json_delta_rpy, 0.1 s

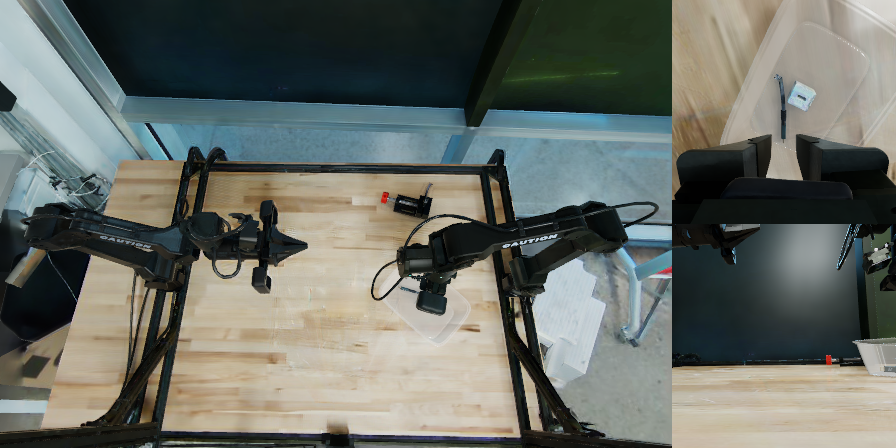R 249 19 123, 3 -2 -100, 27 96 -1, 19. Camera 473 298 1041, 0 -43 -91, -100 -1 0

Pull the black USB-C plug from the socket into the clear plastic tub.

{"arm": {"position": {"x": 2.7, "y": -0.8, "z": -1.3}, "grip": 0.25}}
